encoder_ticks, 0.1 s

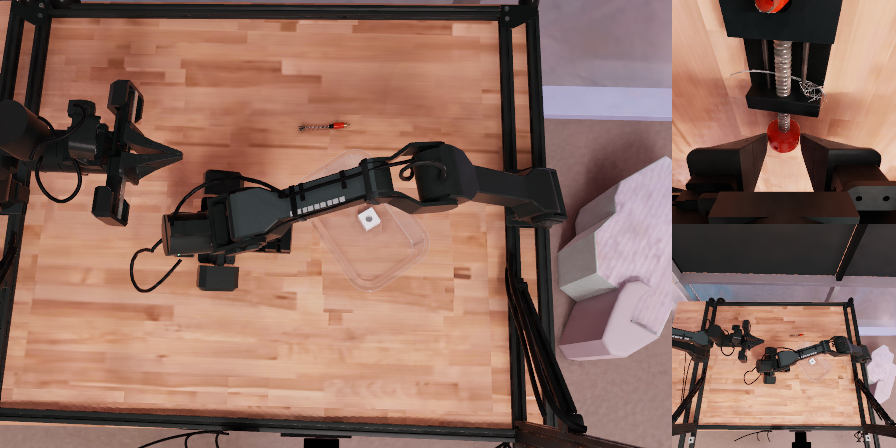R joints 11 134 107 -41 15 7, 535 55 31, 41 -19 -89, 3 98 -19, 32. Camera 319 288 1104, 1 -23 -97, -100 -3 0
2168,3572,3263,1585,2214,2128,32

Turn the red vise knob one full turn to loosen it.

2081,3540,3200,1649,1956,2134,21
